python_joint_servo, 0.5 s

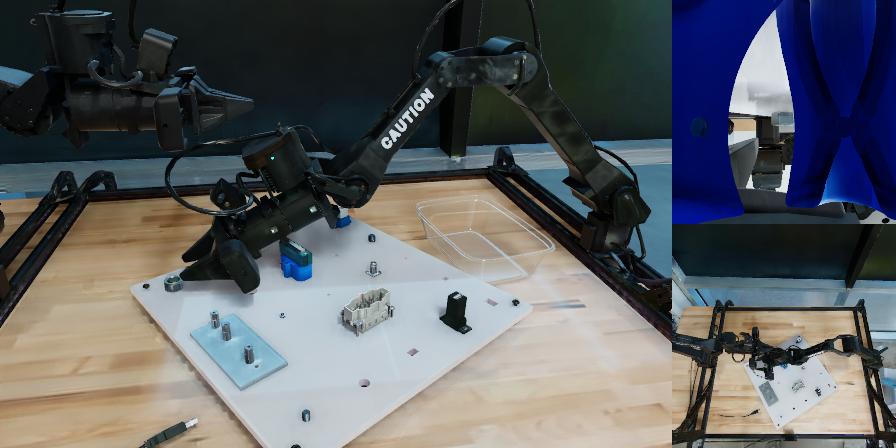R joints 0 134 86 25 -2 -1, 630 11 59, 91 5 -42, -5 100 1, 44. Camera 533 622 415, -15 -88 -45, -99 17 0
arm.servo_j([0.007, 2.337, 1.493, 0.432, -0.038, -0.016])
arm.gripper.move(0.044)

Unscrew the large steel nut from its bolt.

arm.servo_j([0.008, 2.364, 1.525, 0.428, -0.035, -0.016])
arm.gripper.move(0.045)
